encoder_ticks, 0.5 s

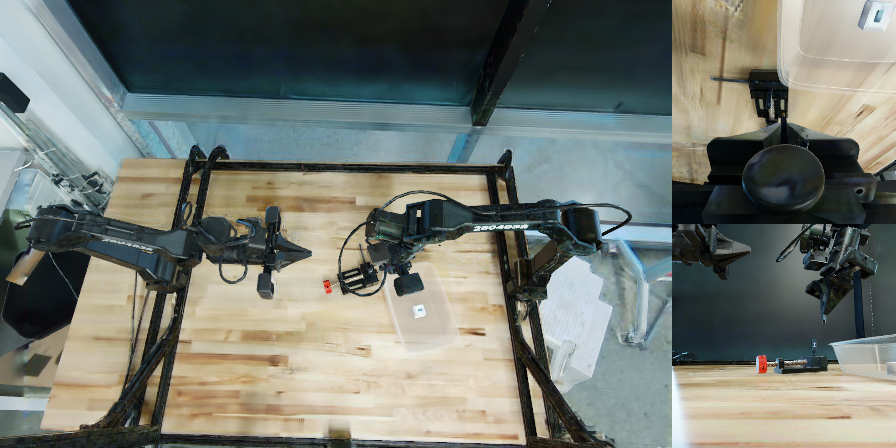R joints -6 95 76 -53 -7 -23, 367 -16 134, 32 10 -94, -32 95 -1, 6. Camera 465 287 1027, 2 -42 -91, -100 -3 -1
1985,3129,2913,1445,1971,1782,6

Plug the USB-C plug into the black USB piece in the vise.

1965,3180,2945,1455,1964,1756,0
